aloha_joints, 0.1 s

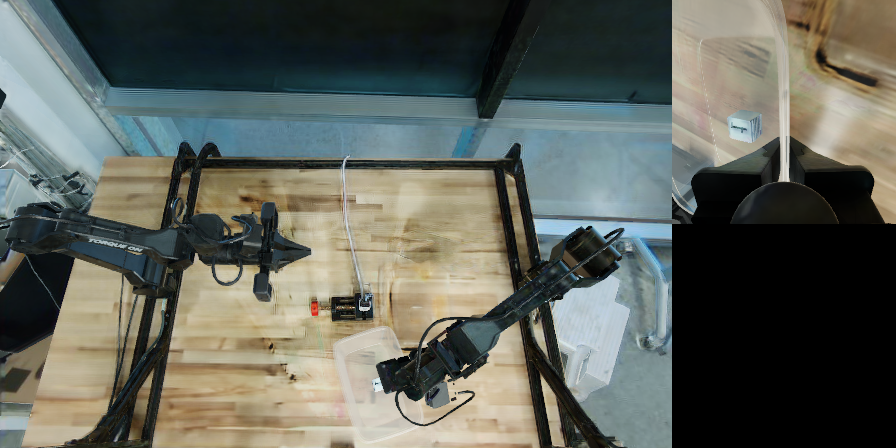R joints 34 102 65 -33 6 -75, 333 203 60, 34 10 -93, -89 -29 -36, 3. Camera 474 301 1034, 1 -42 -91, -100 -2 -1
[0.601, 1.786, 1.137, -0.575, 0.111, -1.302, 0.04]

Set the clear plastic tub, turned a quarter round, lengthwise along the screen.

[0.577, 1.701, 1.046, -0.549, 0.044, -1.491, 0.00]
